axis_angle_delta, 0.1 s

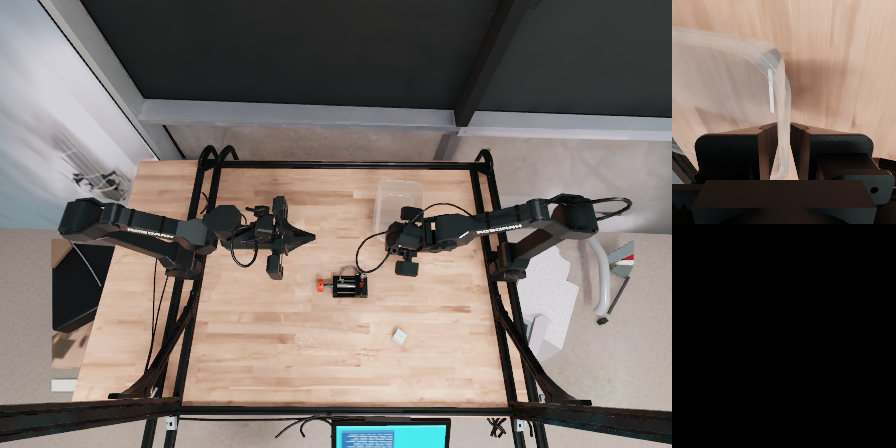R 305 -72 65, 32 -34 -88, 10 94 -33, 9. Camera 485 321 1042, 0 -42 -91, -100 -1 1

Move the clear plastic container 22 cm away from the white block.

position: 0.0 -1.8 0.0; rotation: -0.92 -0.07 0.38 0.7; gripper: 0.0
